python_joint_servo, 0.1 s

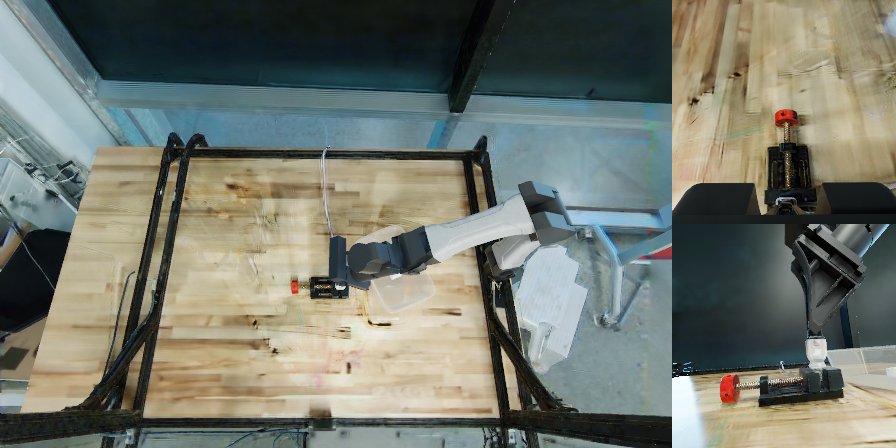R joints 10 94 63 -15 8 8, 414 57 96, 70 -1 -71, -1 -100 0, 10. Camera 449 322 1043, -2 -40 -91, -100 0 2
arm.servo_j([0.177, 1.640, 1.101, -0.261, 0.133, 0.137])
arm.gripper.move(0.010)

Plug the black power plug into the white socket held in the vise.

arm.servo_j([0.178, 1.646, 1.089, -0.269, 0.134, 0.137])
arm.gripper.move(0.029)
